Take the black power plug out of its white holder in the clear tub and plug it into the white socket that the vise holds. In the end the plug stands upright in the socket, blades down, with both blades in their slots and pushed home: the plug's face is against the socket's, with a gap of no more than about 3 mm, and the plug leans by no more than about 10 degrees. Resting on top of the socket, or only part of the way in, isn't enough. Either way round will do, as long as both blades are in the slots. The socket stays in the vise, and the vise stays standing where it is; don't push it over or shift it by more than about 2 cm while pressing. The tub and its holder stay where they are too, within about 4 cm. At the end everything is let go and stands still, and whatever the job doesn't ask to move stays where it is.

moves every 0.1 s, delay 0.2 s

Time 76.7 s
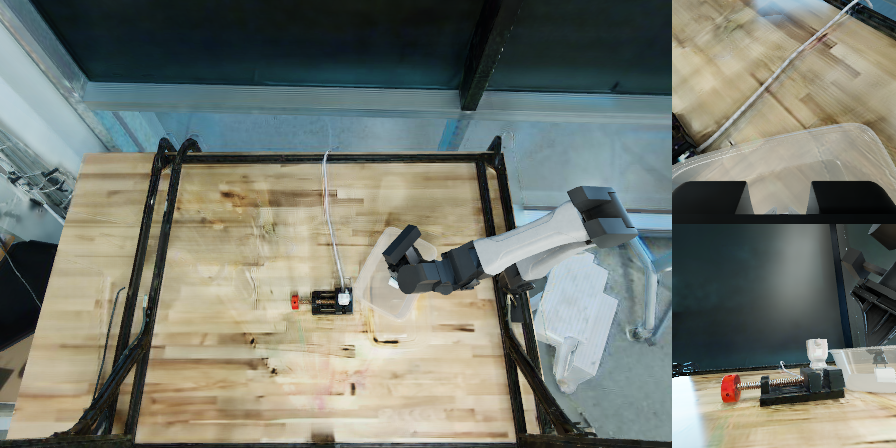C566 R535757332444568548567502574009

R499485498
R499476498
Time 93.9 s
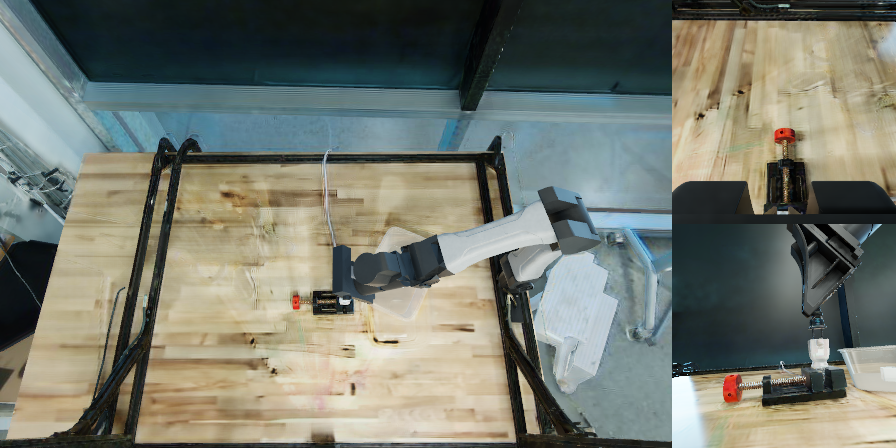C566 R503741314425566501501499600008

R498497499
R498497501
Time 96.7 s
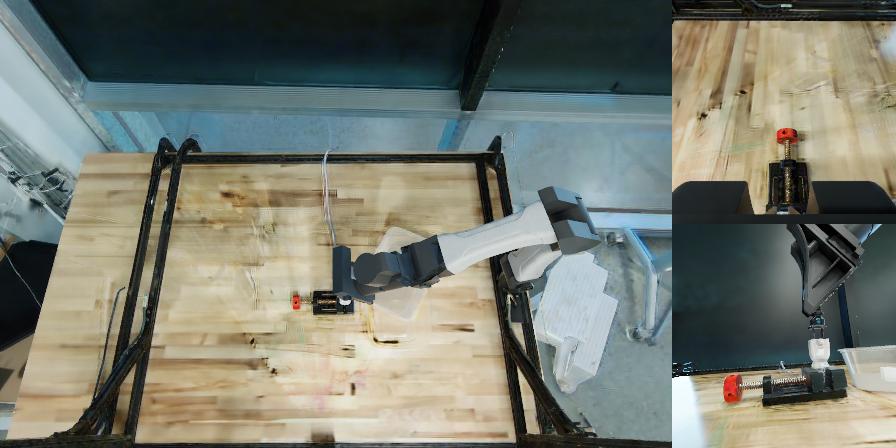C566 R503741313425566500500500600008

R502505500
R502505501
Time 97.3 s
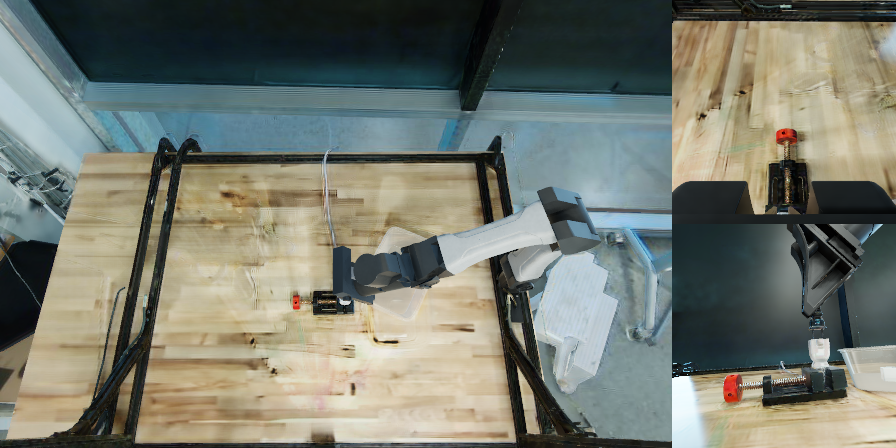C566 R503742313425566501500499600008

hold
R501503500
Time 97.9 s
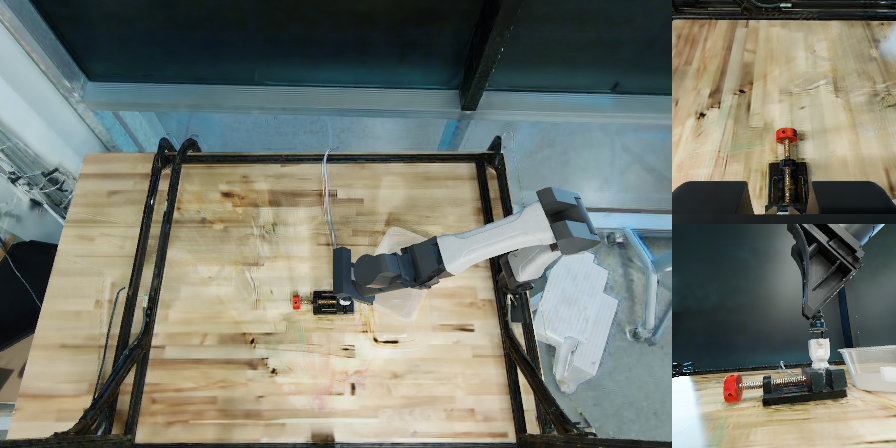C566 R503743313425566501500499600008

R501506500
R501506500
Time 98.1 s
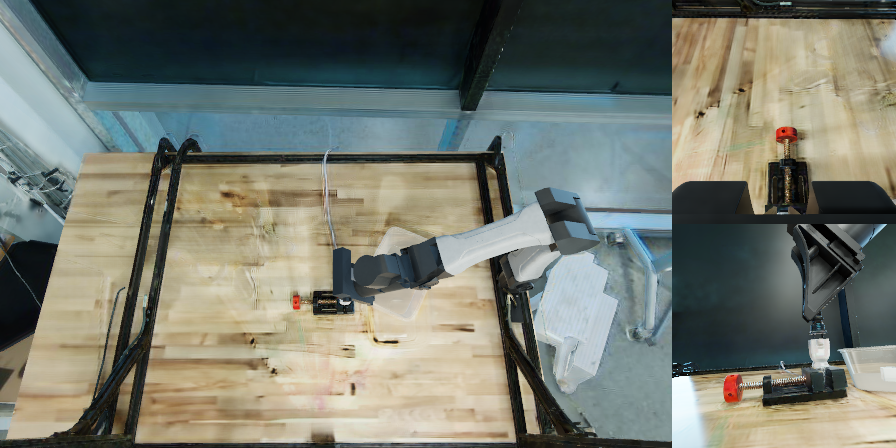C566 R503744313425566501500499600008

R501507500
R503509501
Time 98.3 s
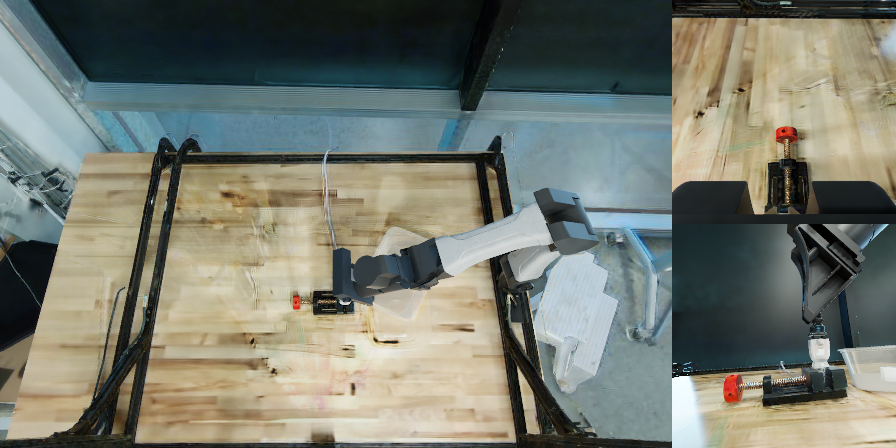C566 R503744313424566501501499600008

R504511501
R506512501500500497491
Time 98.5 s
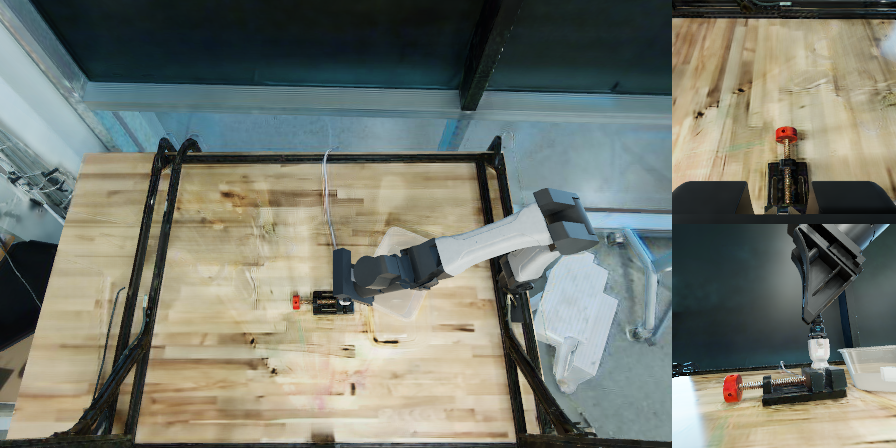C566 R502744313424565501501499600008

R508515501501500495491
R510517501501499495491
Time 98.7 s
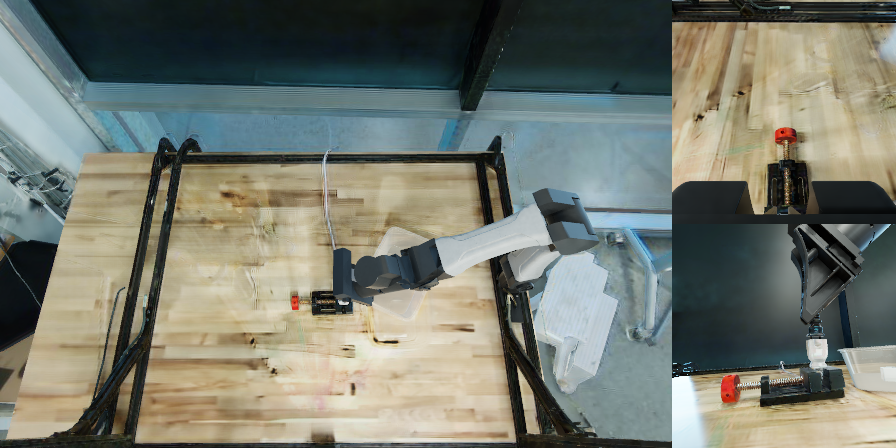C566 R502744313423564501501499600008

R510518501501499494491
R512521502501499494491
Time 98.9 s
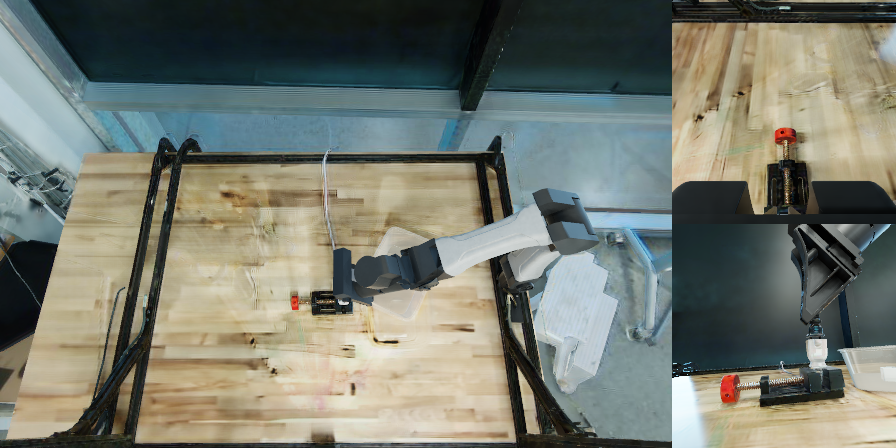C566 R502744313423564501501499600008

R513523502501499493491
R514525502501499492491
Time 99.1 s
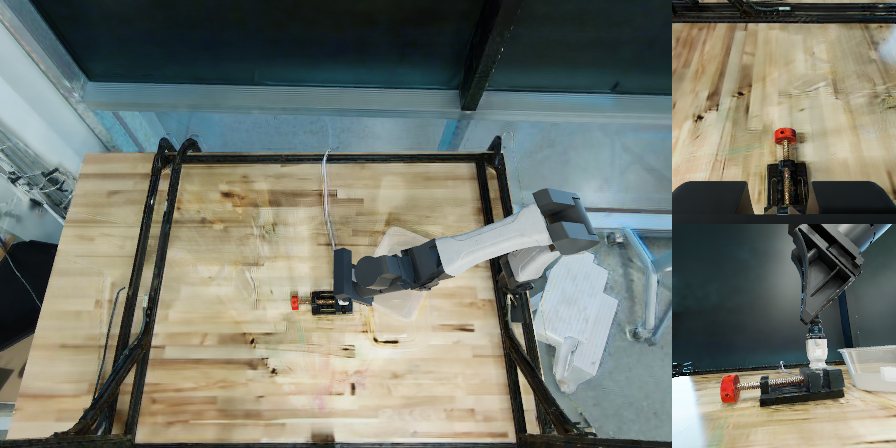C566 R502744313423564501501499600008

R514524502501499492491
R513524502501499492491
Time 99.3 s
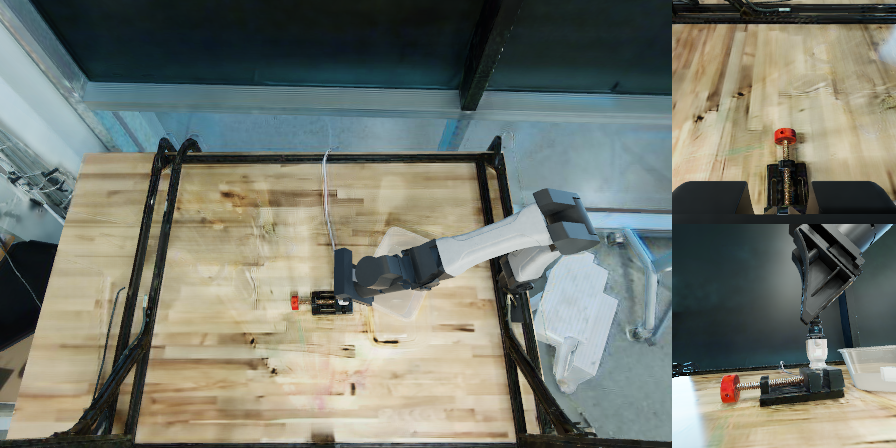C566 R502744313423563501501500600008

R513523502501499492491
R500500500500500500491
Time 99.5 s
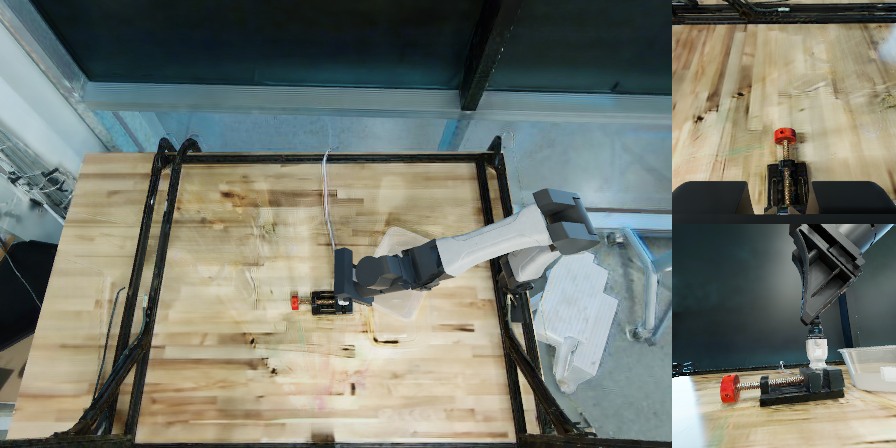C566 R502745313423564501502500600008

hold
hold
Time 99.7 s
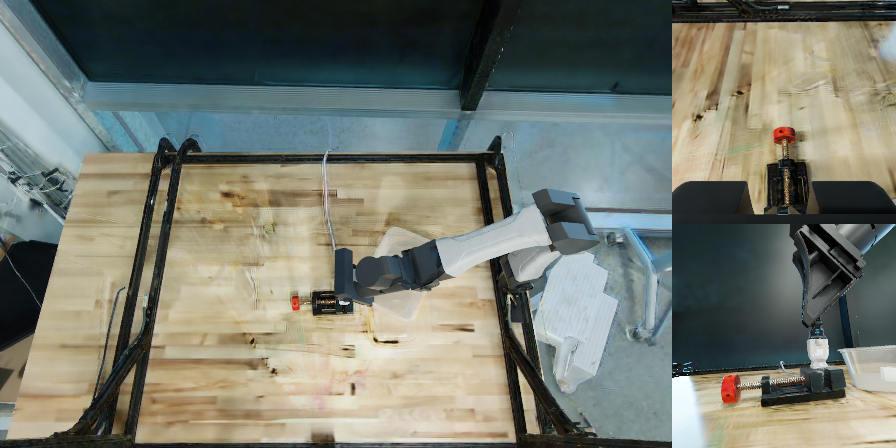C566 R502745313423563501502500600008

hold
R501501500500500499521
R501501500500500499521
R501501500500500499519
hold
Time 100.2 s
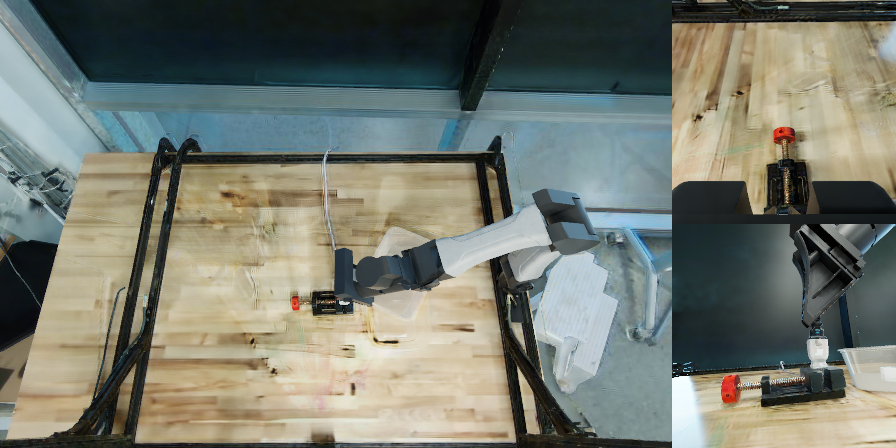C566 R502745313423564501502500600030

hold
hold
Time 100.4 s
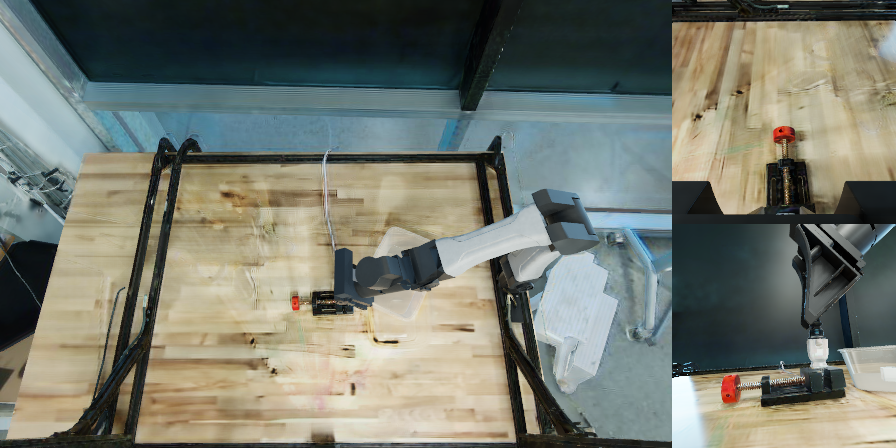C566 R502745313423564501502500600030

R504487500500500501519
R509475500500500501519
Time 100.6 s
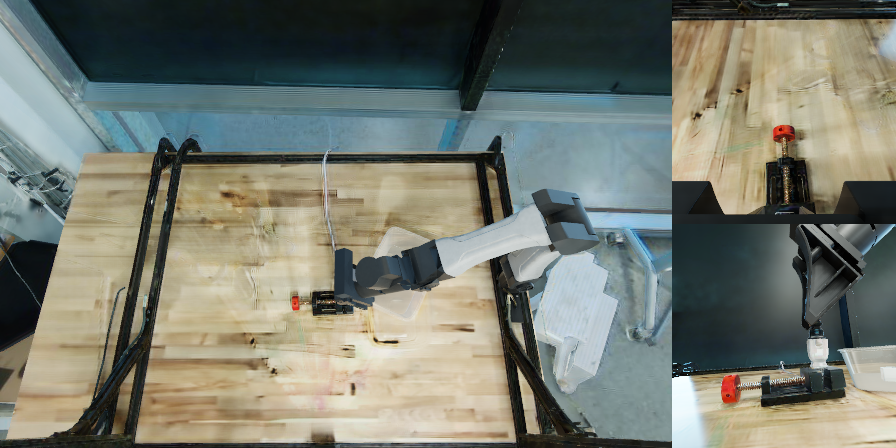C566 R503745313423564502502500600030

R514460499500500502518
R514441498499500507505
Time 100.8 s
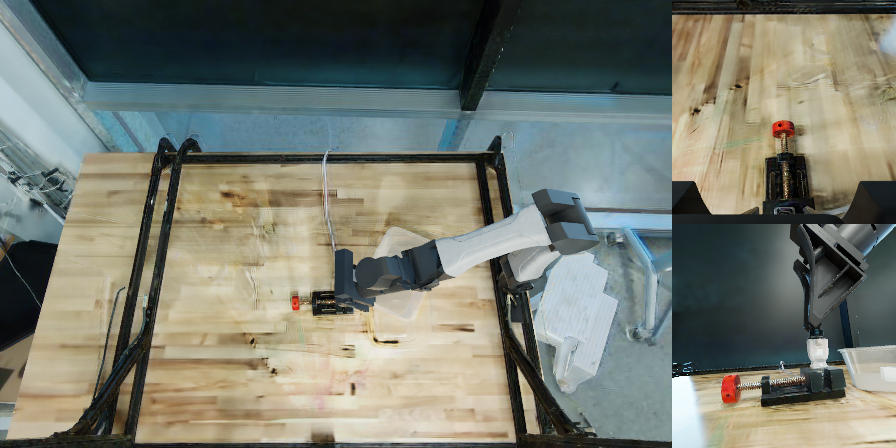C566 R506748314427569502502499600052

R512431498498500511513
R512429498497501512508
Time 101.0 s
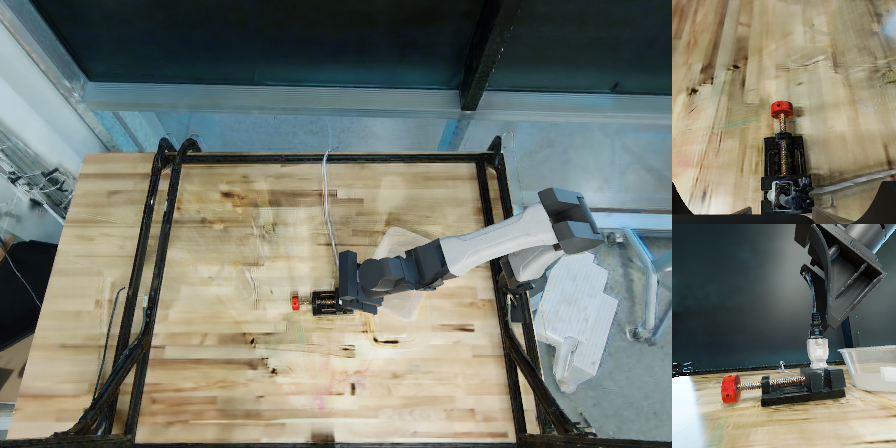C566 R510746314430572502501498600055

R511439498497501511514
R510449498497501510508
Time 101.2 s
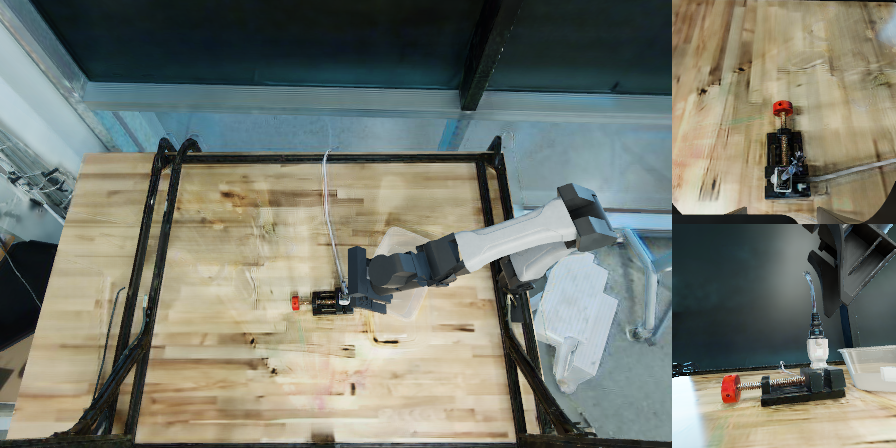C566 R514739313429571502501498600063

R503462499498501508505
R498469499498501508500
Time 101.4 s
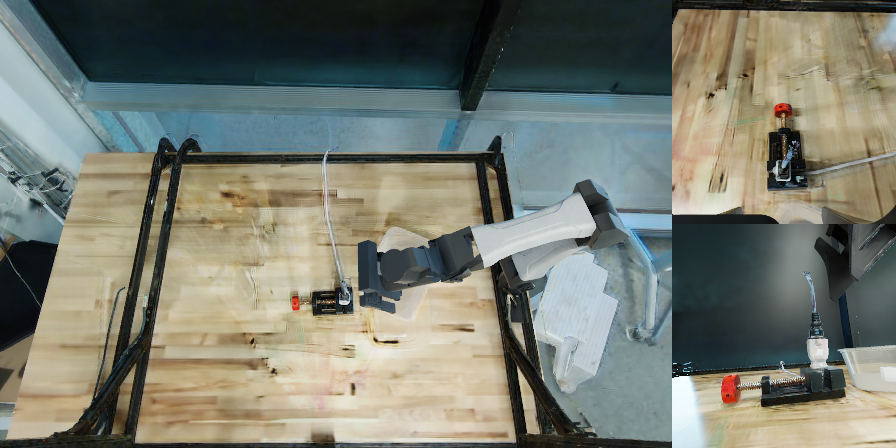C566 R518732313428569502501498600074

R494473499498501508500
R494474499498501507500
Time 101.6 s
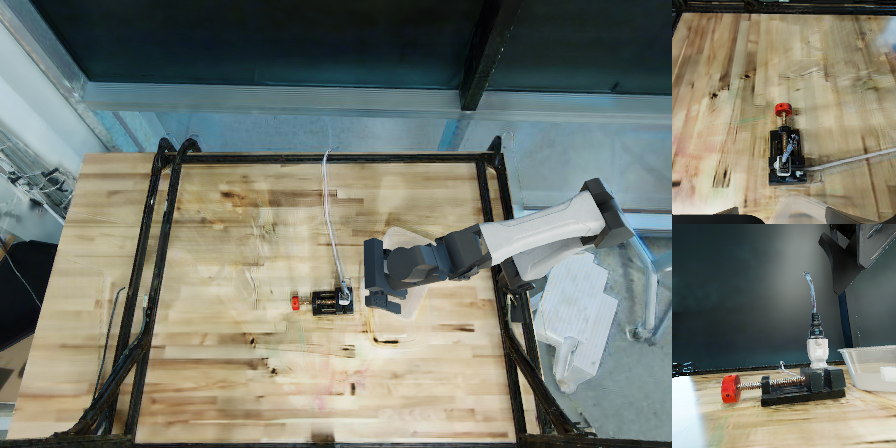C566 R519730313427569502501498600074

R494474499498500507500
R494474499498500508500
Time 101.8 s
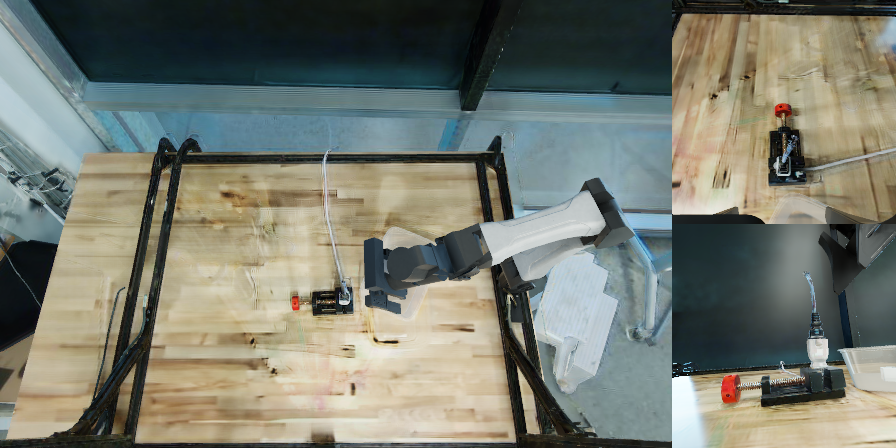C566 R519730313427569502501498600074

R495478499498500507500
R497485499499500505500
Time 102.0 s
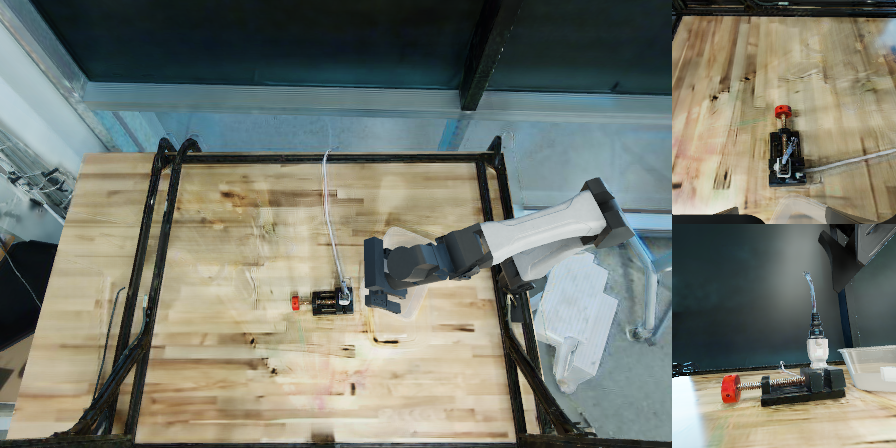C566 R518728313426567502501499600074

R497493499
hold
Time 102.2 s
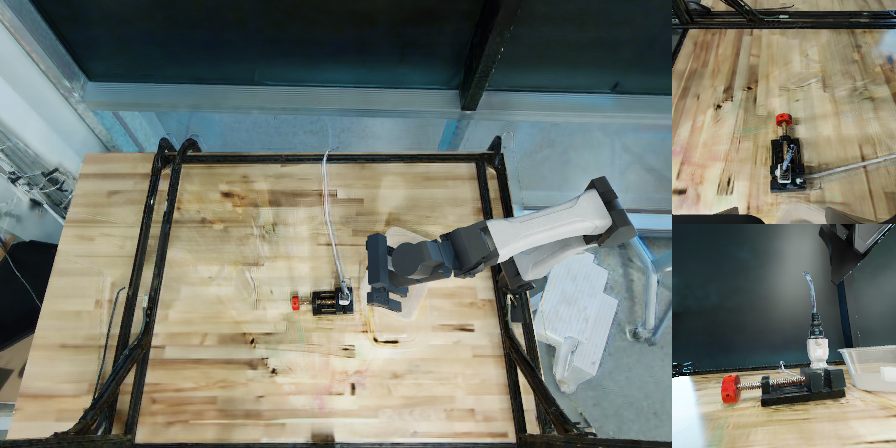C566 R518724313423564501501500600074

hold
hold
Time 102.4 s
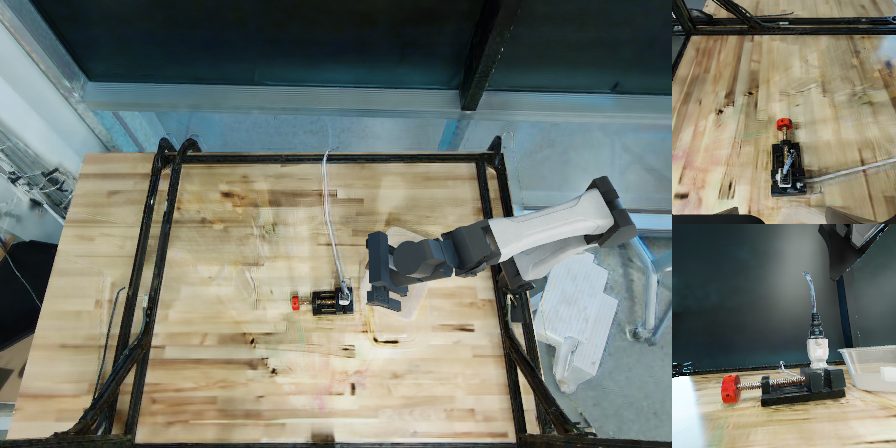C566 R517724313423564501501500600074

hold
hold
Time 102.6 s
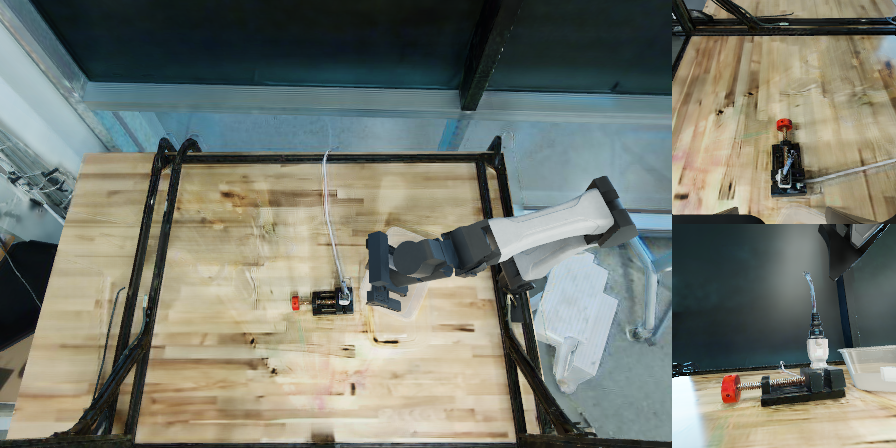C566 R517724313423564501501500600074

hold
hold
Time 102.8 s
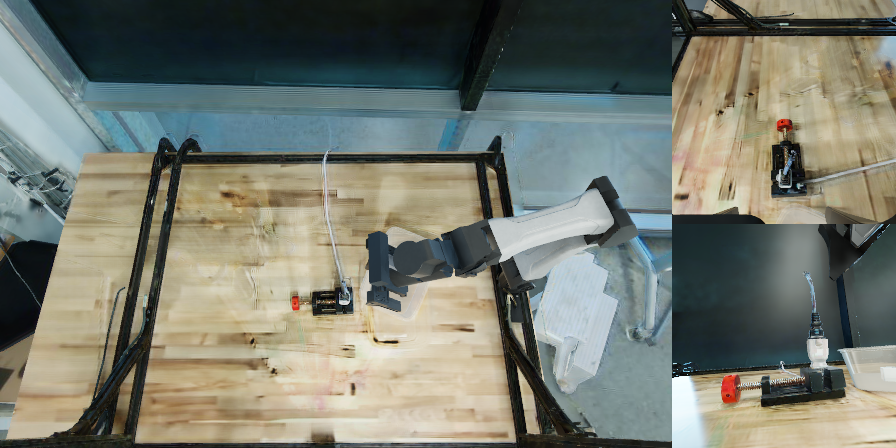C566 R517724313423564501501500600074

hold
hold
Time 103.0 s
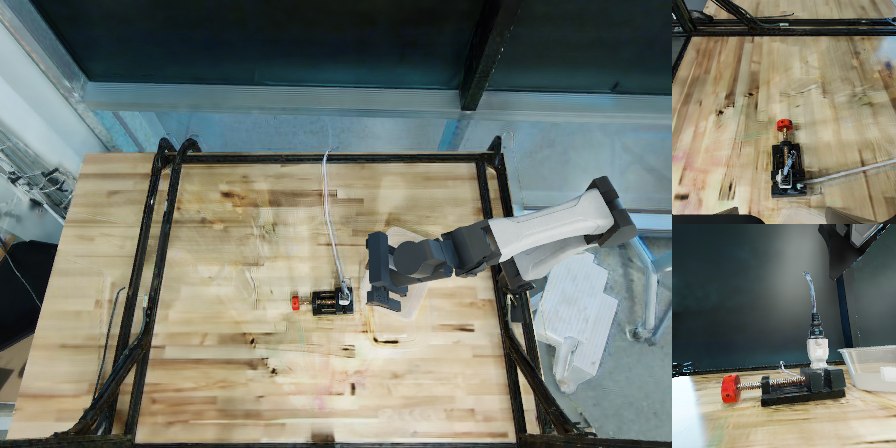C566 R517724313423564501501500600074

hold
hold
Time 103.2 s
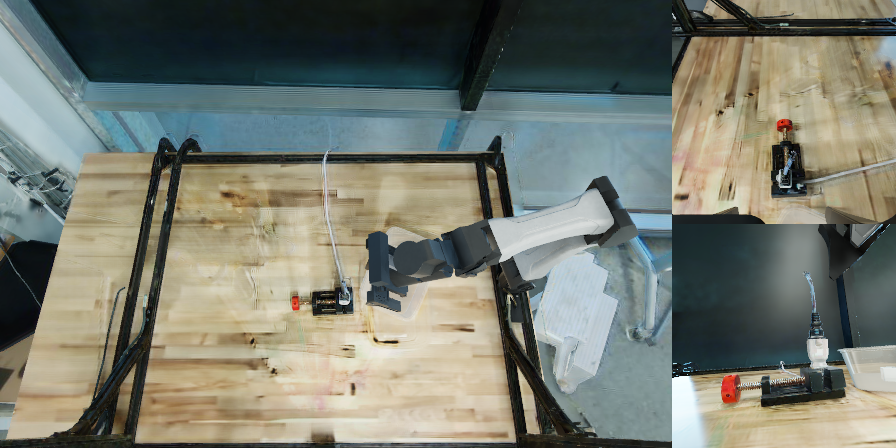C566 R517724313423564501501500600074

hold
hold
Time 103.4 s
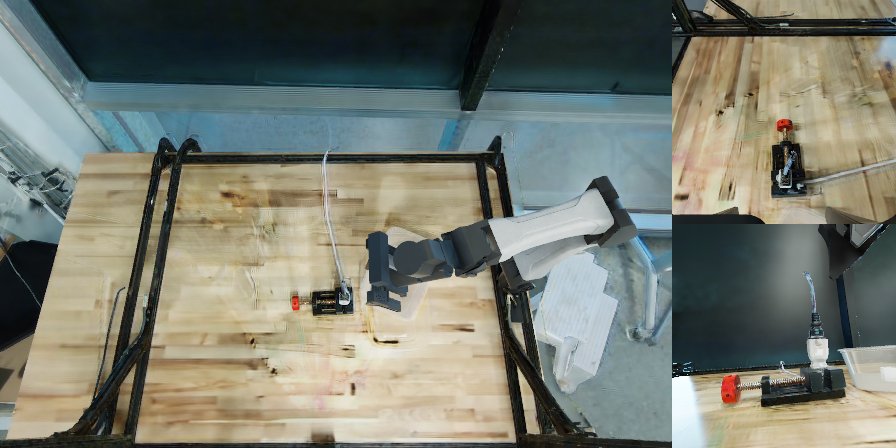C566 R517724313423564501501500600074

done
